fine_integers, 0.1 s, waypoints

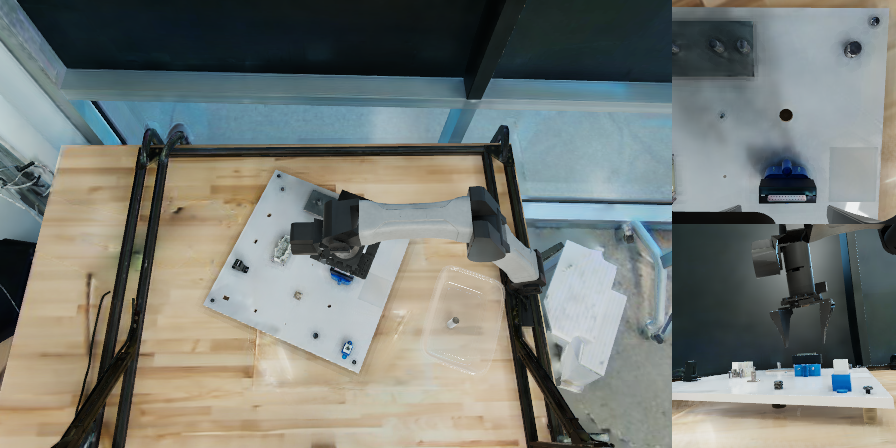R 425 -15 101, -11 -23 -97, -92 40 1, 74. Camera 453 292 1071, -2 -39 -92, -100 1 1
42458,-1522,10116,15991,-24388,1953,7392

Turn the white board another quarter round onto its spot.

42258,-1520,9916,15960,-24443,1948,7385
